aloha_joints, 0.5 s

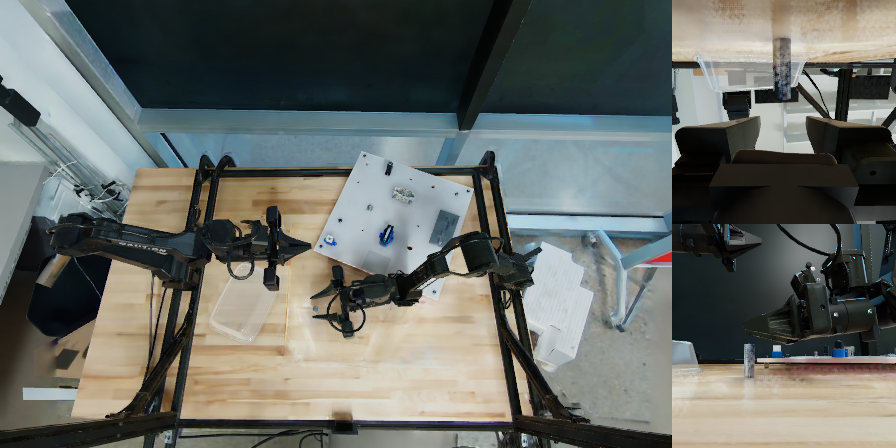R joints 9 130 53 69 0 0, 535 82 75, 98 15 -14, -15 99 0, 45. Camera 461 279 1046, 2 -41 -91, -100 1 -2
[0.152, 2.264, 0.921, 1.202, 0.003, 0.002, 0.57]

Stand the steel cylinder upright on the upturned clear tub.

[0.151, 2.405, 0.962, 1.297, 0.000, 0.002, 0.00]
